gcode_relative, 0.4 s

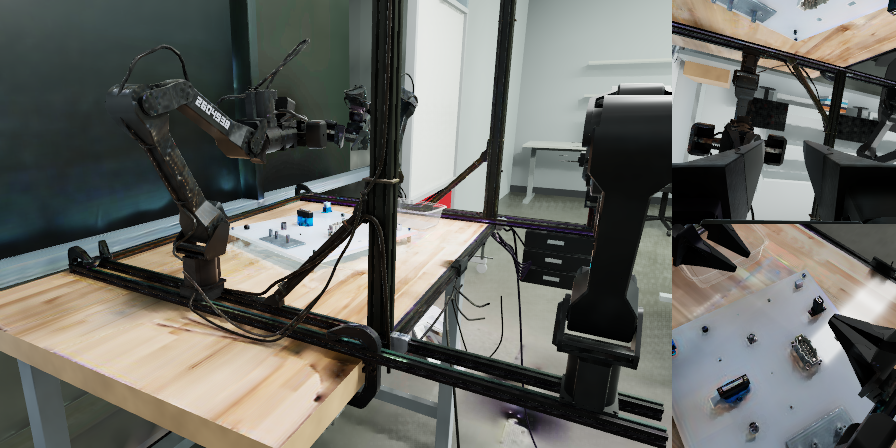R 366 20 255, 92 19 -34, -26 95 -17, 30. Camera 1508 627 375, -84 -47 -26, -49 87 0

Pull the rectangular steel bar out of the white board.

G91 G1 X-5.7 Y61.0 Z-62.2 A-5.3 B12.5 C17.6 S30.1
